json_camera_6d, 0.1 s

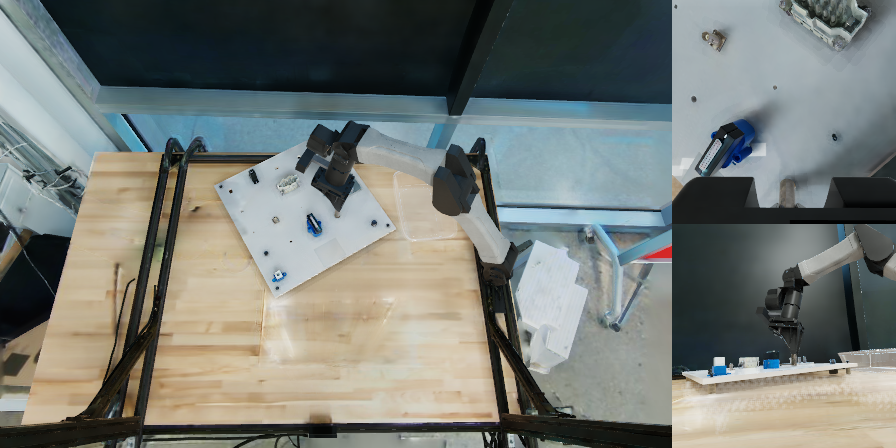R 11 -49 1098, -30 56 78, 35 -70 63, 13. Camera 1058, 2 -40 -92
{"arm": {"position": [0.011, -0.049, 1.098], "rotation": [-0.890, -0.456, -0.012, 0.348, -0.695, 0.629], "gripper": 0.013}}

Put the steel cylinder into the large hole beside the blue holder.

{"arm": {"position": [0.013, -0.051, 1.102], "rotation": [-0.888, -0.460, 0.008, 0.363, -0.690, 0.626], "gripper": 0.000}}
